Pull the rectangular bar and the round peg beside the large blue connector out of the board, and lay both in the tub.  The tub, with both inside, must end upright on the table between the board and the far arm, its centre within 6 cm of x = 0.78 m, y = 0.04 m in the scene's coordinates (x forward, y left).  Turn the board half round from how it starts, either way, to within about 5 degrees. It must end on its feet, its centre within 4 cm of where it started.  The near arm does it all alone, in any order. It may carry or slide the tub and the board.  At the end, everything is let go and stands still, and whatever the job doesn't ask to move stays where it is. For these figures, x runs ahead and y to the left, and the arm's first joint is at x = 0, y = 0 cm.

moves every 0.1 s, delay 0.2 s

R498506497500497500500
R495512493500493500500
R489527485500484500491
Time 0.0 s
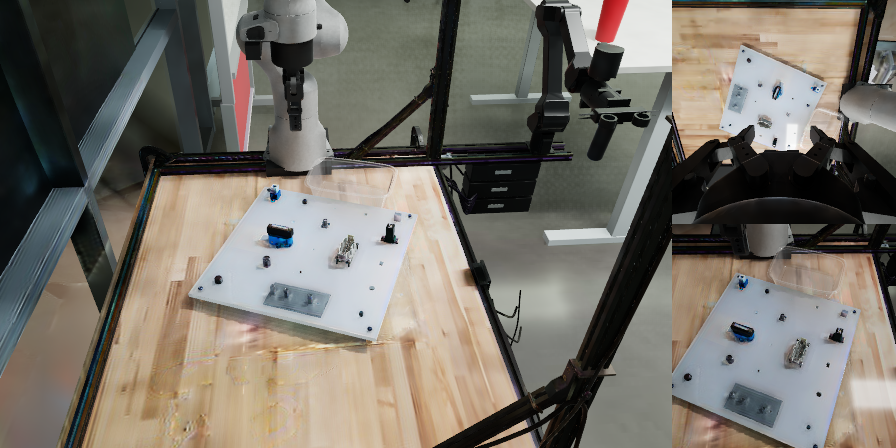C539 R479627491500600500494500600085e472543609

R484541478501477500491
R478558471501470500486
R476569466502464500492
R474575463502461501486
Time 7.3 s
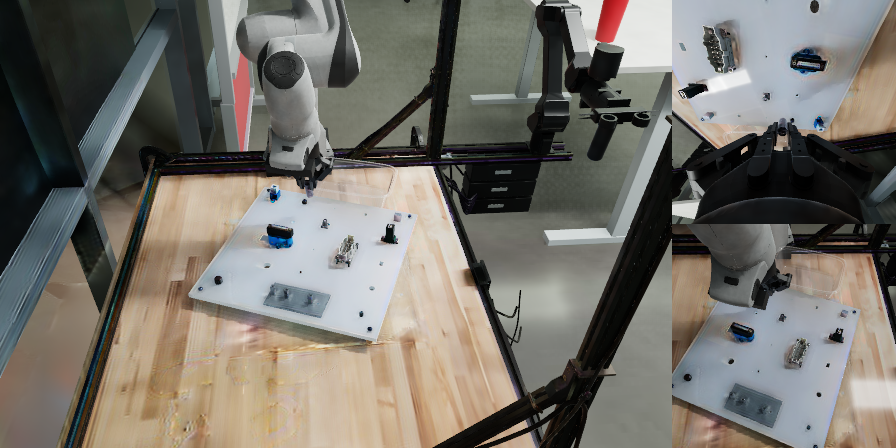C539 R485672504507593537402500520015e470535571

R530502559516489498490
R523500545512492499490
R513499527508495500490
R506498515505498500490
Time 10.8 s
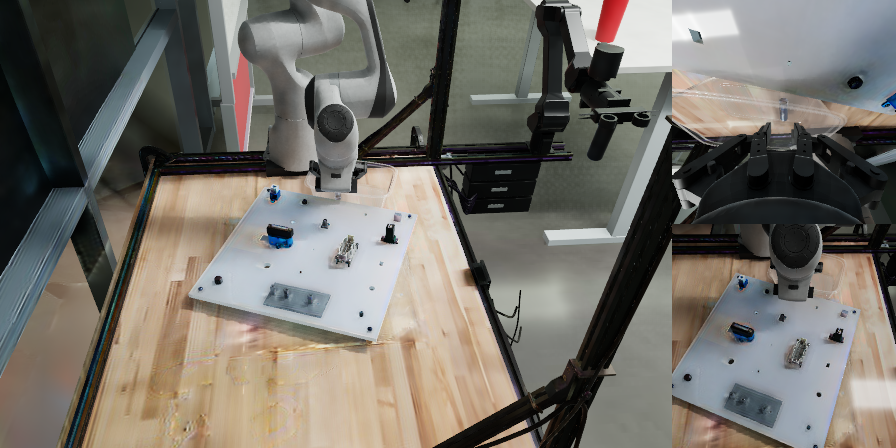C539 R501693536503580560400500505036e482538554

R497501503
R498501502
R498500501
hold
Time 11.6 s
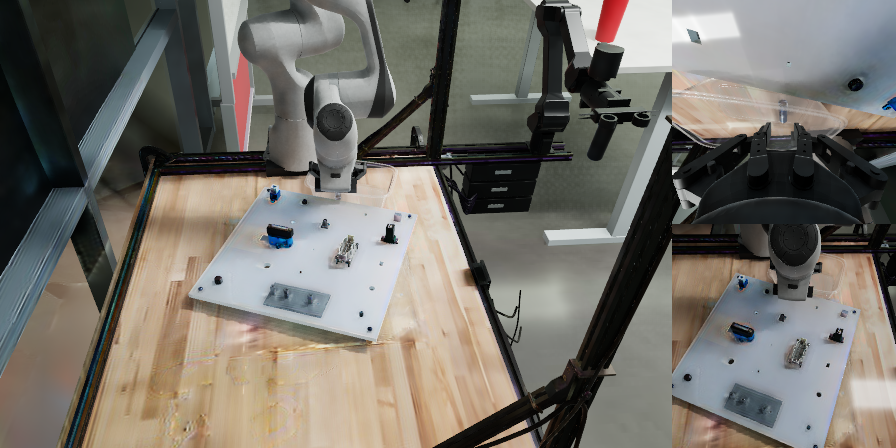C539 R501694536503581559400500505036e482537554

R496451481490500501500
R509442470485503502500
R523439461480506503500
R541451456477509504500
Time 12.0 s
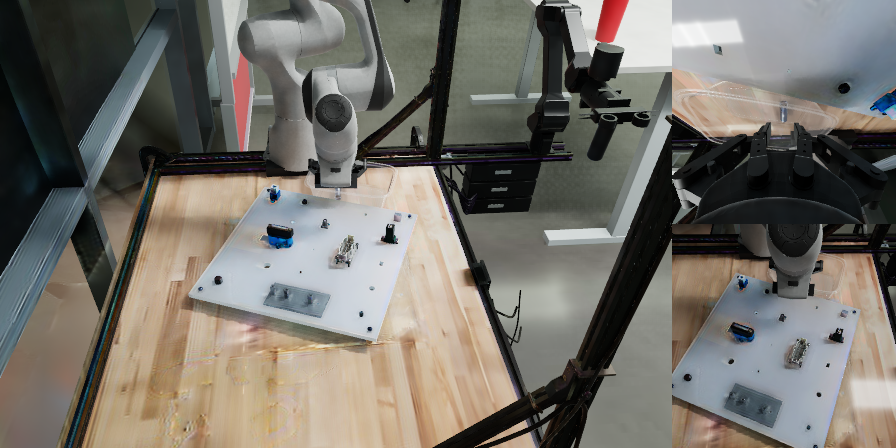C539 R501689531503584554400502504036e478536560

R553463455477511505500
R562477453477512506500
R568486452477514506500
R564501456478515506505
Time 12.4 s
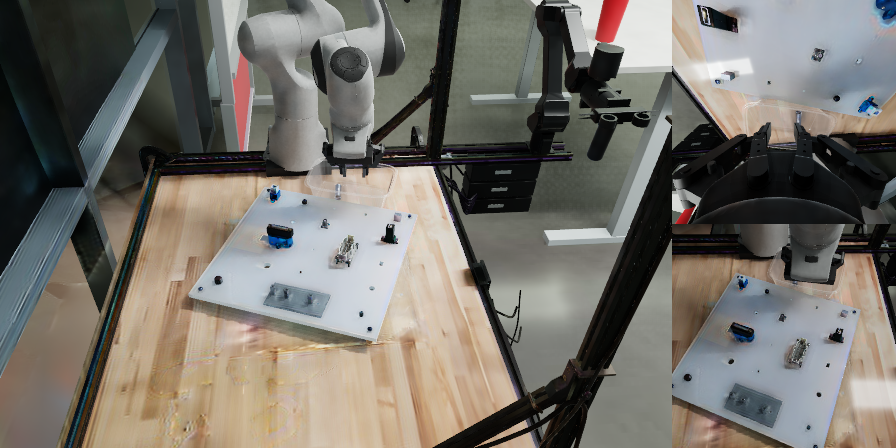C539 R512676517505594533401502511036e473535576

R558513460479515506505
R540524472484512506500
R525529483489509506500
R513523490495507504500
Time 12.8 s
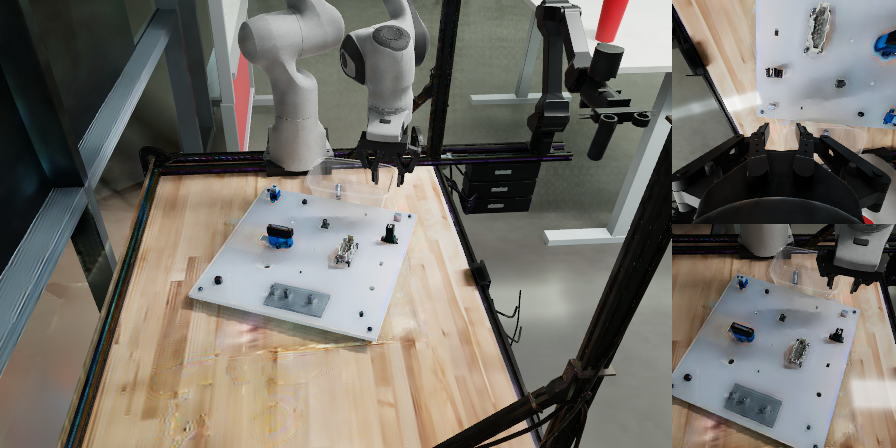C539 R529674504504600507403502523041e477535574

R507514492498505503500
R504506493499504501500
R504500493
R504499494
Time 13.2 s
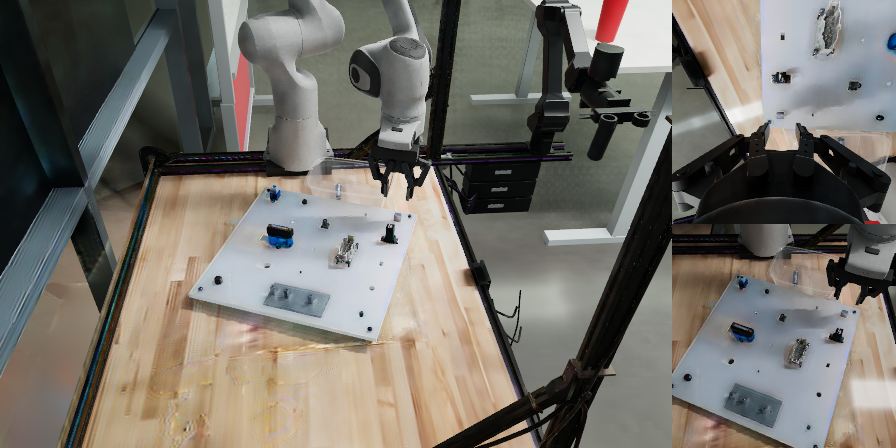C539 R533680502501600501404501528041e483535567

R504498495
R504499496
R502500498
hold
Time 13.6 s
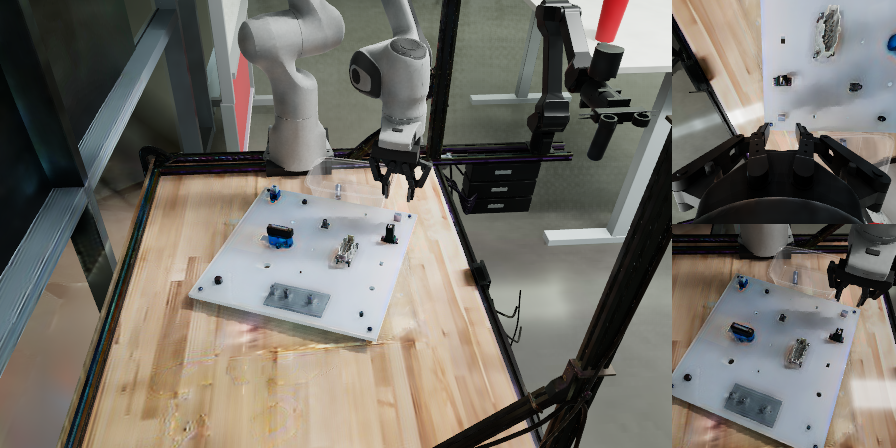C539 R533680501501600499405501530041e483536566

hold
hold
hold
hold
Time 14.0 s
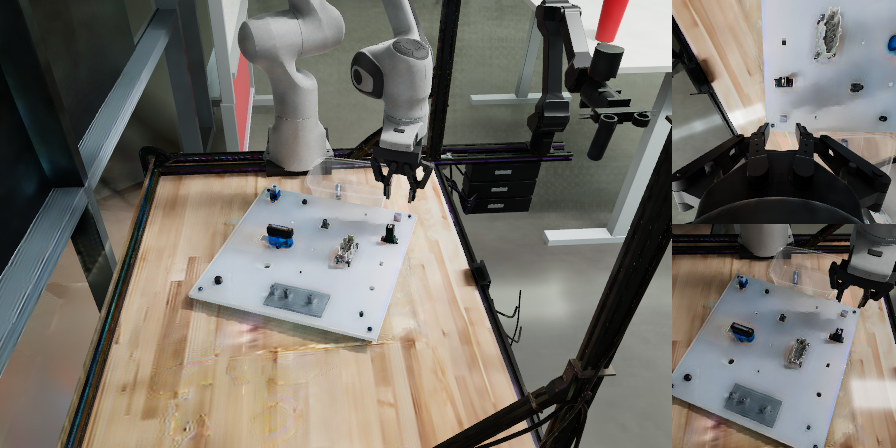C539 R534680501501600499405501531041e483536565

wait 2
R500507501
R500515501
R500525501501499501500
R501533500
R502534498
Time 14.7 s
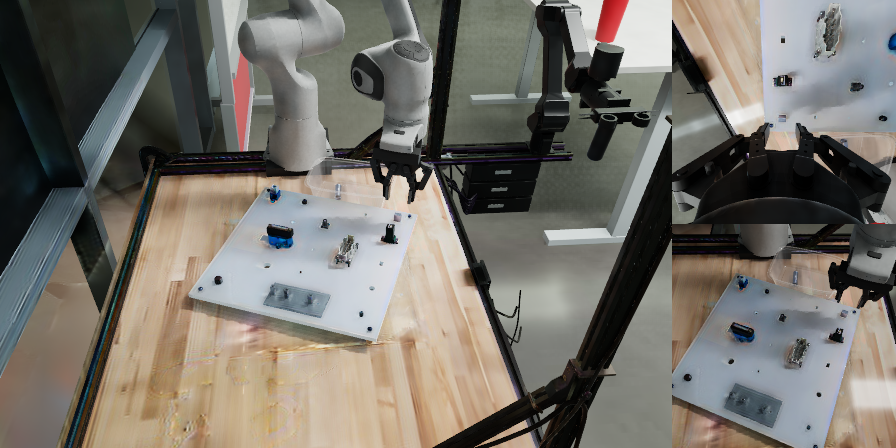C539 R534682501500600500405500530041e484536564

R502532497
R502524496
R502517495
R502509494499500498487
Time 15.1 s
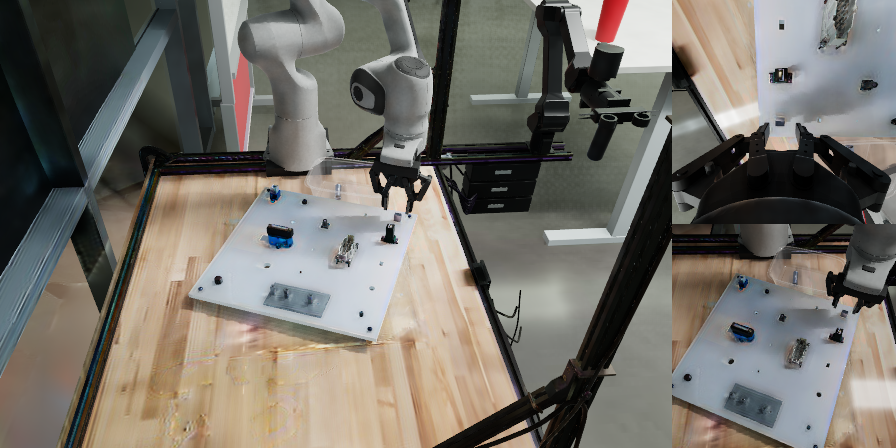C539 R533690502498600501404498529041e488538556

R502504494498500498487
R502502495498500498489
R501502496
R500502496
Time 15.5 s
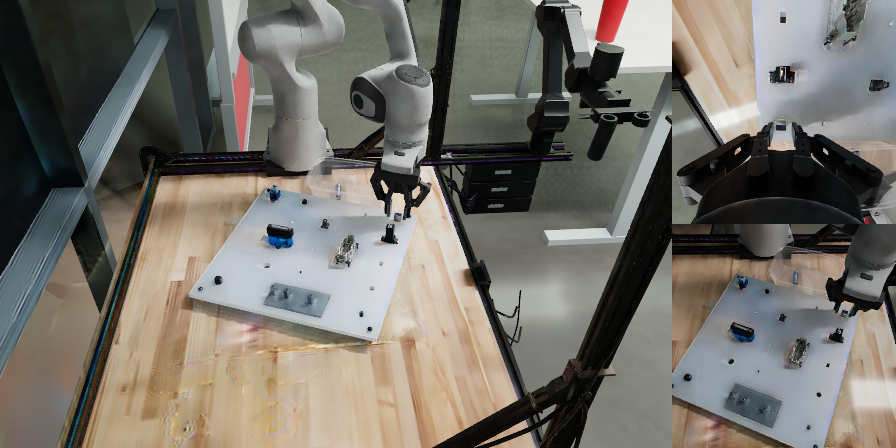C539 R534693502498600502404498529029e490539552

R500502496
R500502497
hold
hold
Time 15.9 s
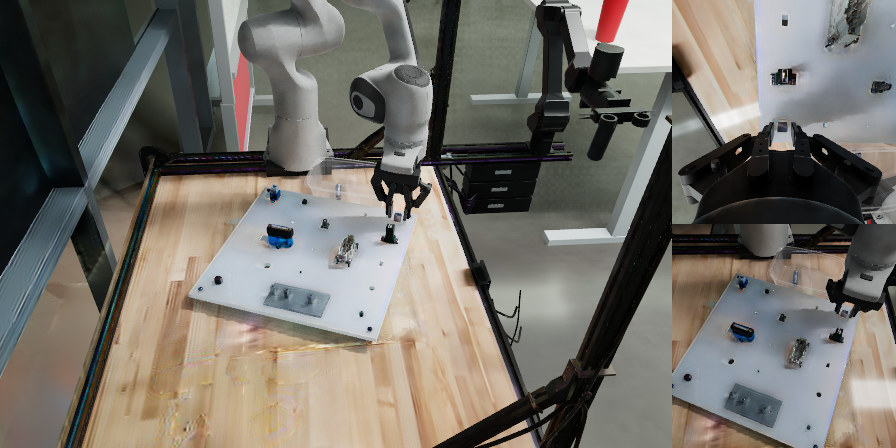C539 R534693501499600501404499529028e490539552

hold
hold
R499499501500500500472
R499499501500500500472
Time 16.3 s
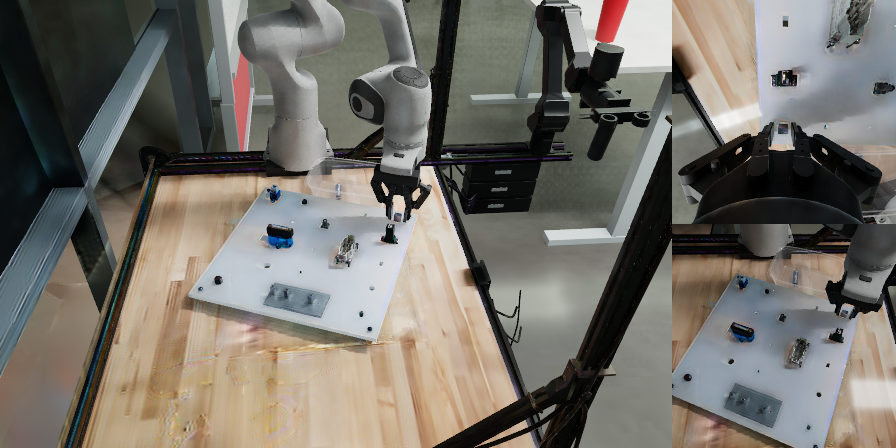C539 R534694501500600500404500529028e490540551

R499499501500500500475
R499499501500500500484
R499499502500500500485
R499499502500500500485
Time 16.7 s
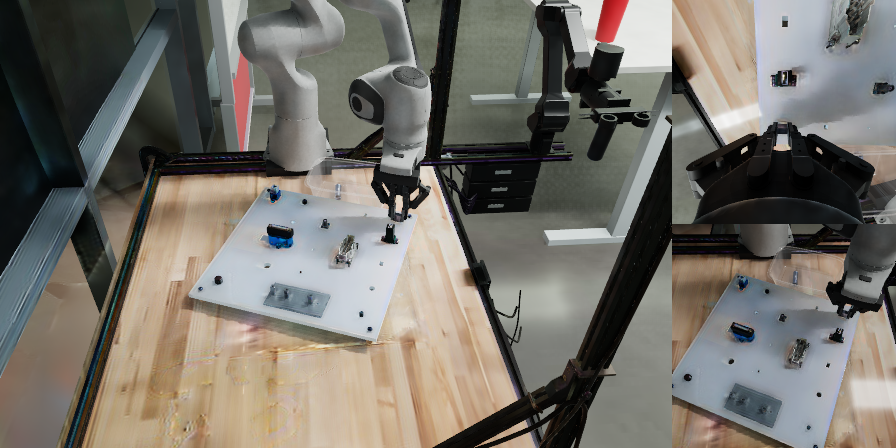C539 R534694501500600500404500529015e490539551

R499499502
R499499502
R499499502
hold
R499492501
R499485501
R500477501
R500470501
R499463501
R499459502
R492450512507495498490
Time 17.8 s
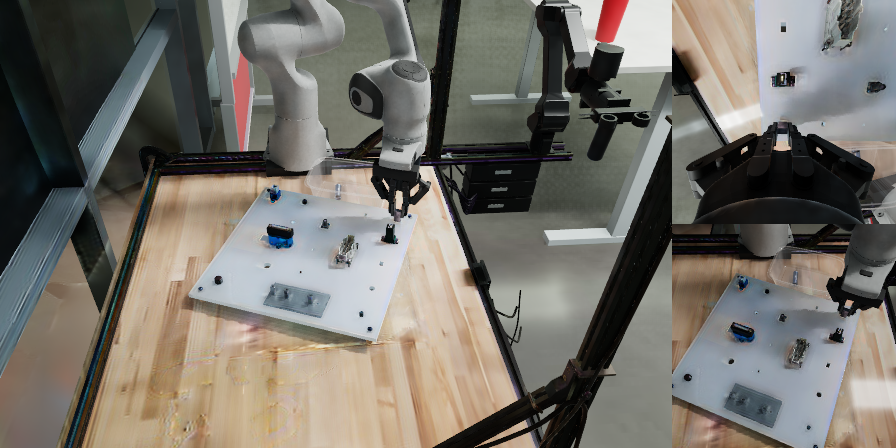C539 R534690501500600500405500531015e488538556

R485443522514493496490
R473454539525488493490
R464467551534484491490
R462483557538482490490
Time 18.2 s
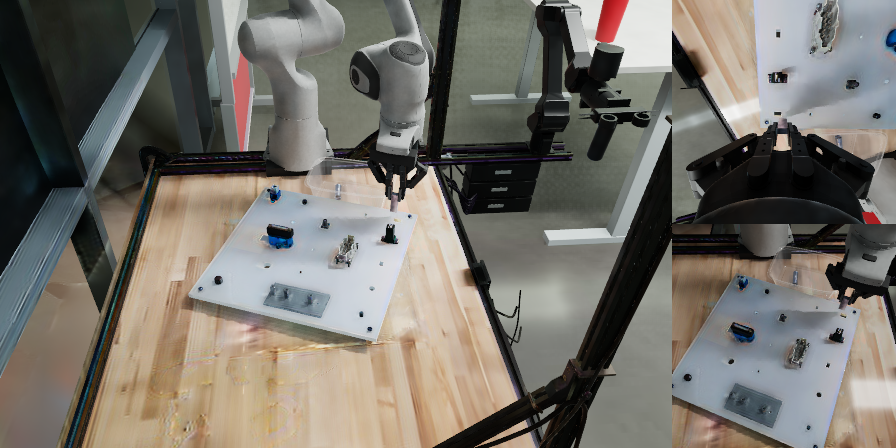C539 R530679504500600508404498528015e482535566

R462495557539482490490
R473501545533486492490
R482502533526489494490
R493501517517493496490
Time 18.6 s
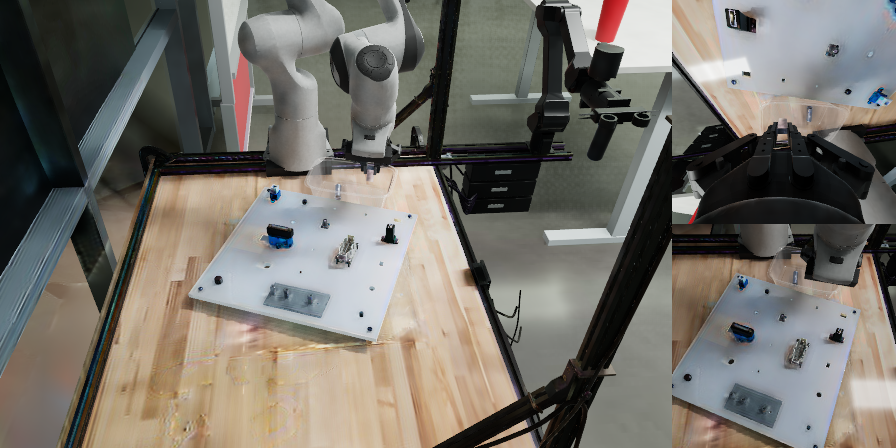C539 R517674520503591542401497513015e476535572

R501499506511495497490
R506496498507497497490
R507494495505498497490
R507494495504499497490
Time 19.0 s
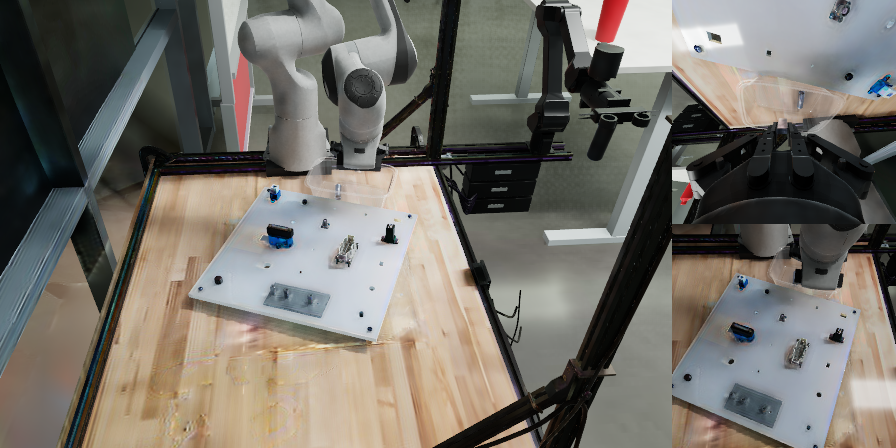C539 R512676528501583556400498506015e477535567

R507494495504499497490
R506495496503499498490
R504497497
R502500498
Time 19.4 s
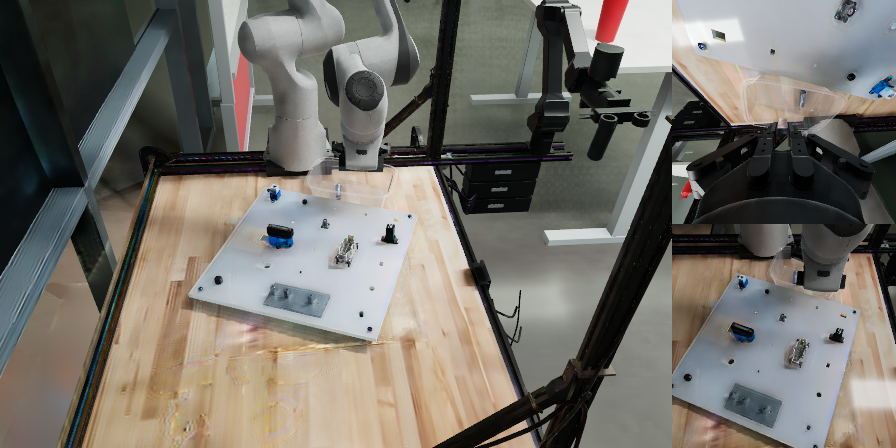C539 R513675527502582558400499504015e477535566

hold
hold
hold
hold
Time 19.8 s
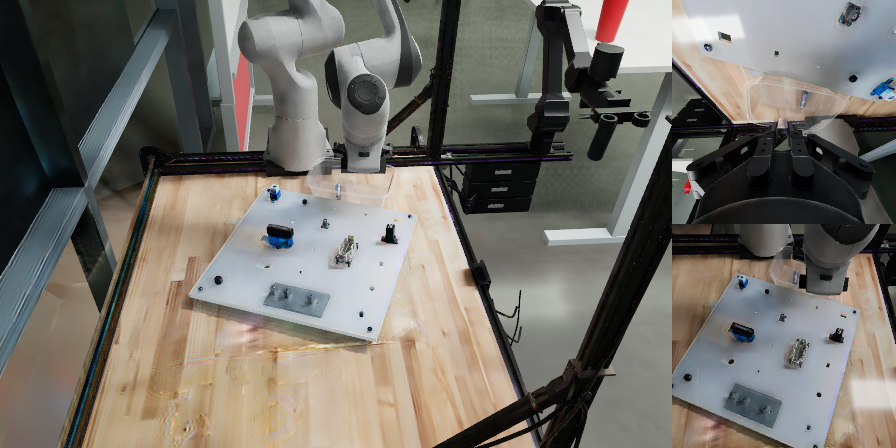C539 R514675526502581559400500504015e478535564

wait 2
R500505503
R501511505
R503525510
R504539515
R504549517
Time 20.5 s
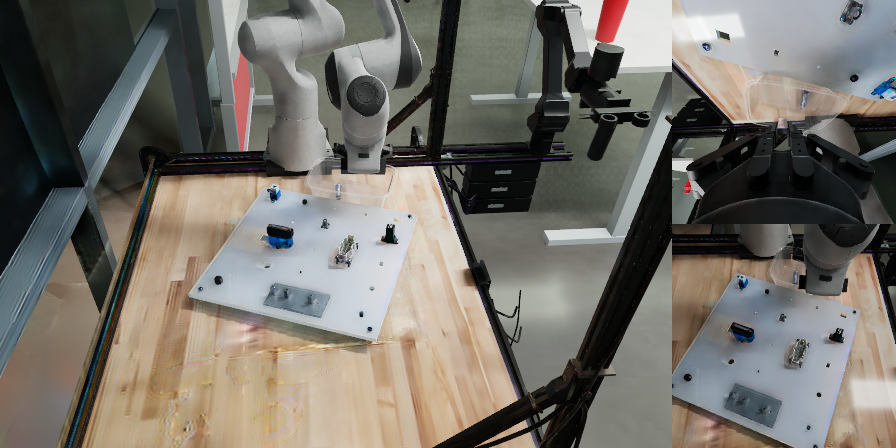C539 R515675527503580560400500504015e479536563

R504554518
R502547514
R501539508
R501526503
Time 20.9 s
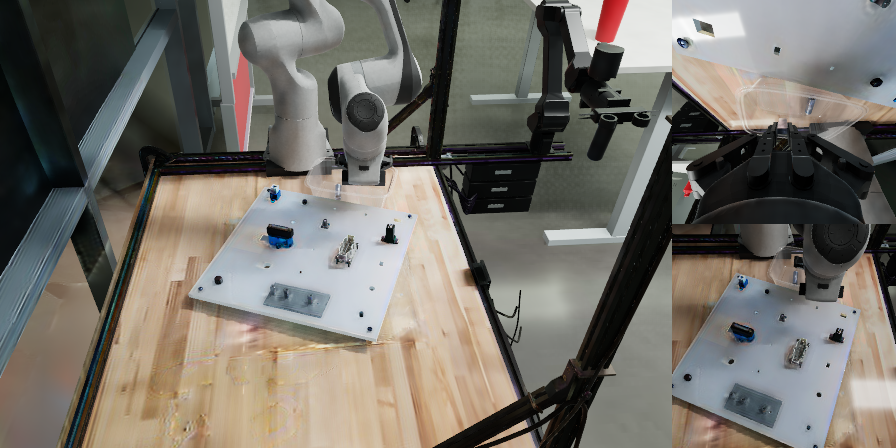C539 R516686531504580560400501505015e483537556

R501515500
R502508499497499500521
R504505498497499500521
R504504498497499500521
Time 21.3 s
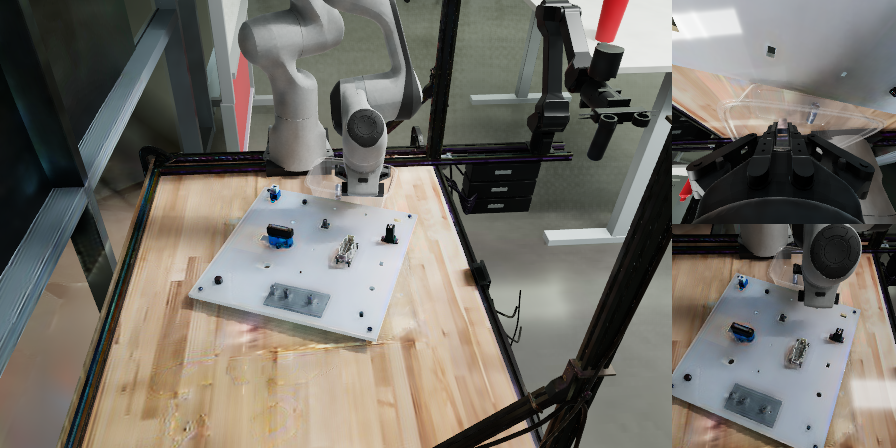C539 R515693533503579561400500505015e487539550

R503504498497499500513
R503504499498499500505
R501503500
R500503501
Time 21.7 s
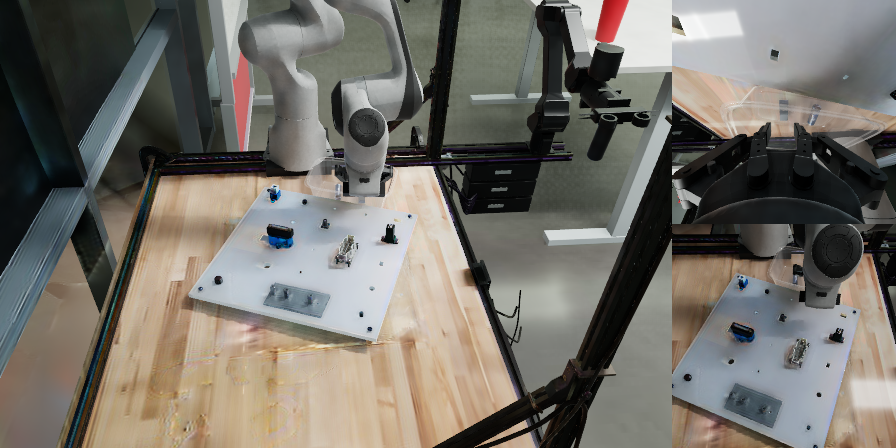C539 R516693532503580560400500504036e488539549

R499502501
R498501501
R498501501
hold
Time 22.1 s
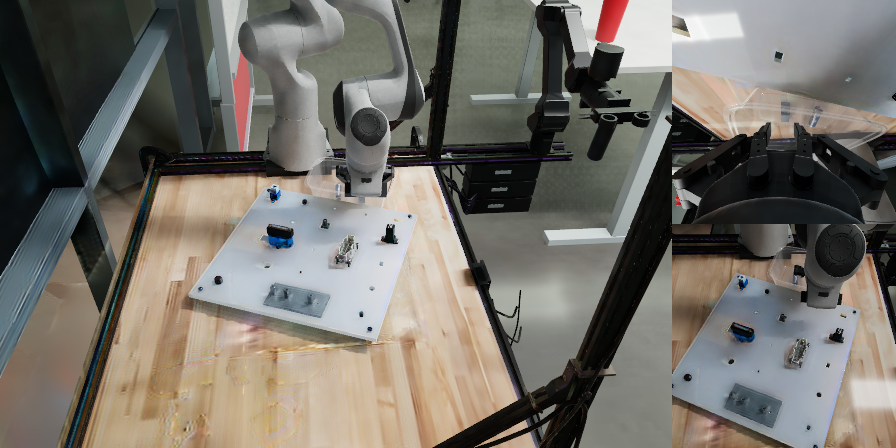C539 R516694532502581559400500503036e488540549

hold
R499493498498504502500
R498486495496508504500
R496471489493517510500
R494455484490525515500
R490451481489533518500
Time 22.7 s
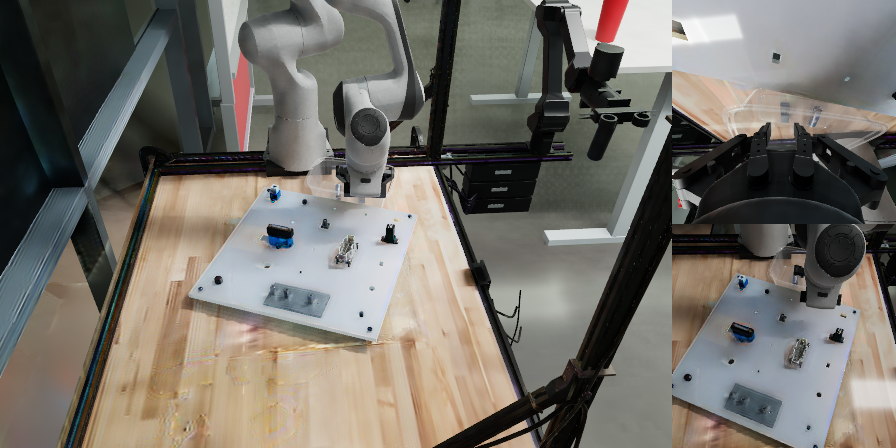C539 R516694531503581558400498507036e487539550

R486450483489538519500
R481460487490542518500
R478470490490545518500
R477480493492546518500
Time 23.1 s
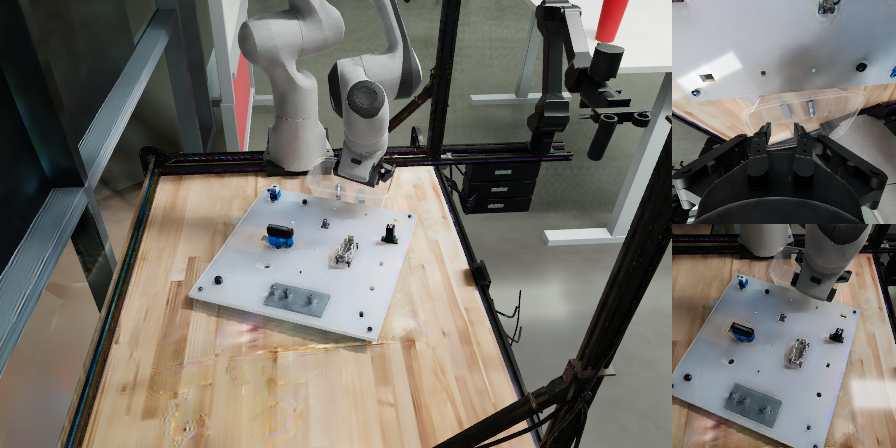C539 R516684524506587548409485538036e481536562

R477487493492546518500
R478493492493545518500
R479496491494545519500
R479498491496546519500
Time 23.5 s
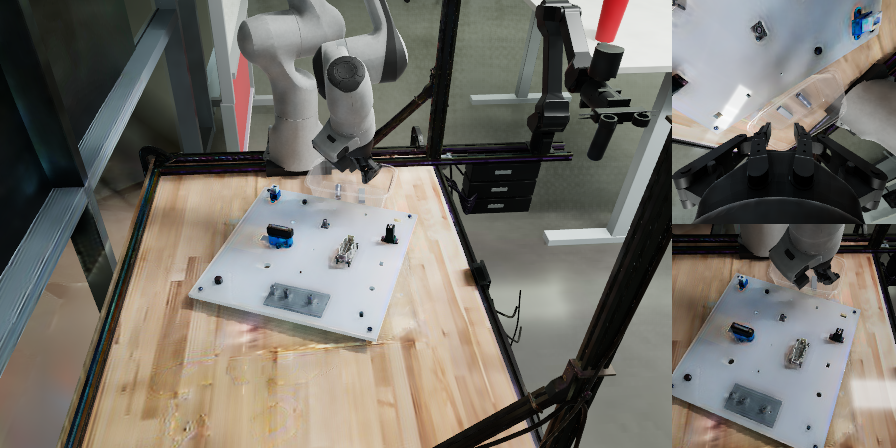C539 R512679521511592538438476575036e475535573

R480499490498546520500
R480500490499544519500
R481500491501541518500
R484499493501533514500
